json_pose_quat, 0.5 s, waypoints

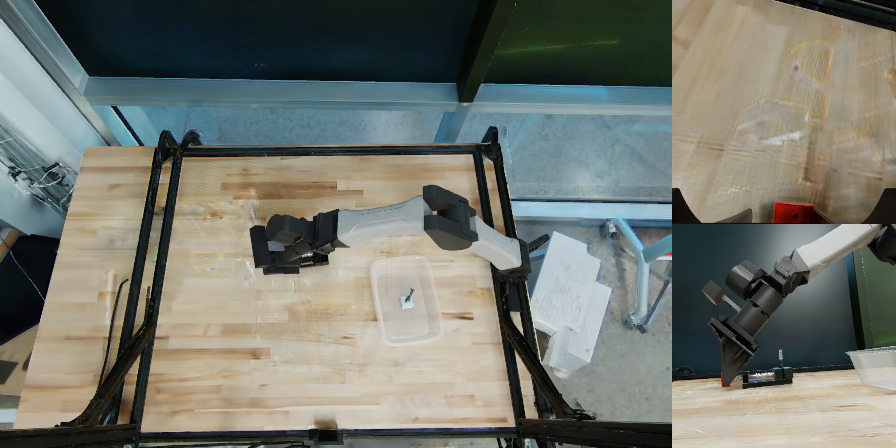R 584 -32 24, 67 4 -74, 19 -97 12, 52. Camera 445 322 1072, -1 -40 -92, -100 1 0
{"arm": {"position": [0.584, -0.032, 0.024], "rotation": [0.021, 0.926, 0.110, 0.359], "gripper": 0.052}}

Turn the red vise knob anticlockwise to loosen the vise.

{"arm": {"position": [0.592, -0.037, 0.041], "rotation": [0.243, 0.872, 0.180, 0.384], "gripper": 0.043}}
